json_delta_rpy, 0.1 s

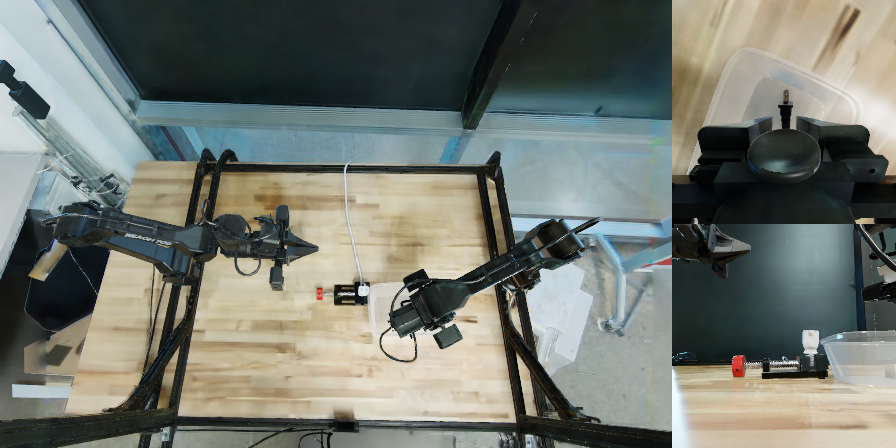R 246 97 67, -14 -15 -98, -45 89 -7, 24. Camera 482 298 1030, 1 -42 -91, -100 -2 0

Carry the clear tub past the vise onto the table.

{"arm": {"position": {"x": 0.2, "y": 3.1, "z": 4.0}, "rotation": {"roll": -0.1, "pitch": -2.7, "yaw": -0.2}, "grip": 0.31}}
